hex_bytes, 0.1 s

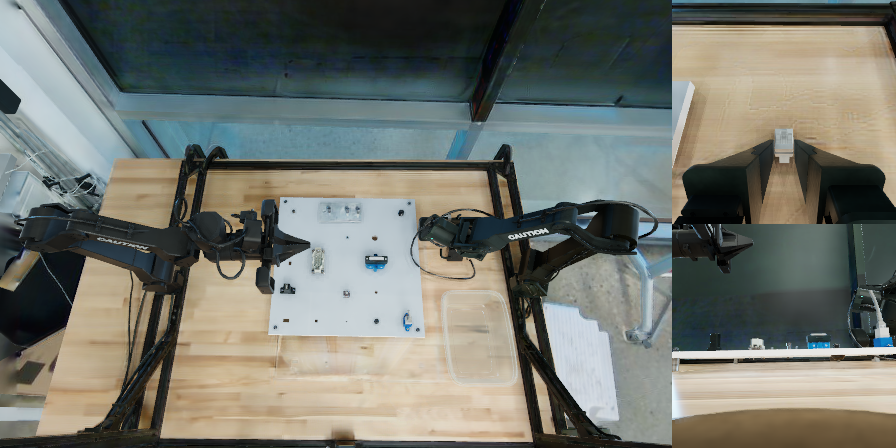R 307 1009 485, 1 72 69, 100 -1 -1, 18. Camera 1031, 0 91 43, 100 0 0

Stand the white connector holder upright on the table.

8317F57B580B80980C8C0
